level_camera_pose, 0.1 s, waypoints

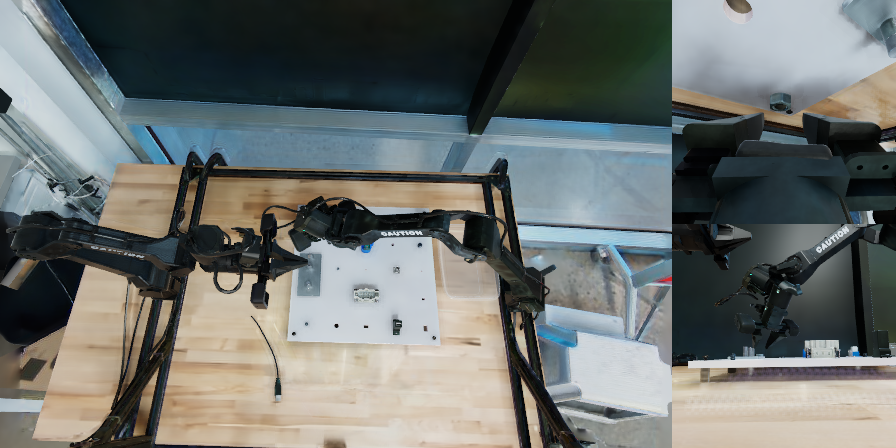R -49 953 449, -36 73 57, -85 -1 -53, 38. Camera 1018, 1 91 42, 100 -1 0
R488738362464573557415499447038

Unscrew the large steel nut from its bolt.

R487739365464572559415501448038
